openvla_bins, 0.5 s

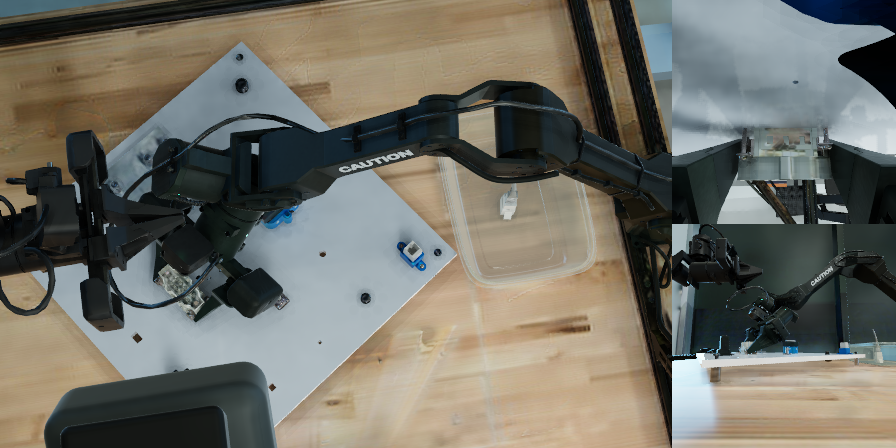R -179 81 1260, -50 72 48, 73 65 -22, 64. Camera 1271, 0 -29 -96

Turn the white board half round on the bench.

150 138 124 128 107 57 73
